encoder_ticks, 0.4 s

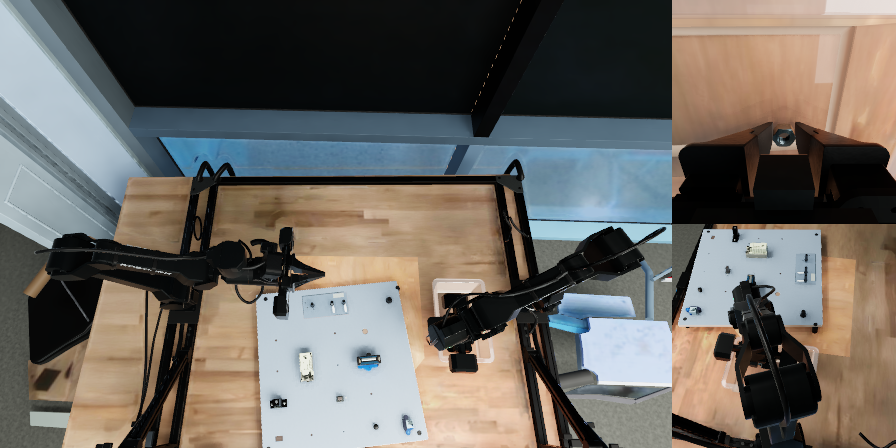R joints 24 85 38 -36 -2 24, 214 101 16, 11 8 -99, 0 100 8, 18. Camera 489 262 1089, 2 -41 -91, -100 -2 -1
2318,3010,2480,1637,2028,2320,18

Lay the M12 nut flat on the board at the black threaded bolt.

2319,2957,2555,1509,2028,2322,0
